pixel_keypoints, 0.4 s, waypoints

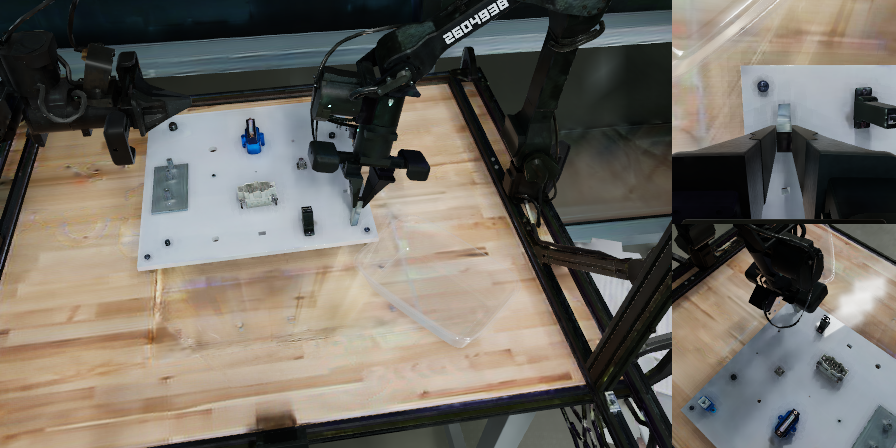R 37 -36 967, -20 82 54, -96 -6 -26, 10. Camera 759, 0 -67 -74

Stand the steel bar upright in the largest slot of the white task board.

R525383481524473497513474502
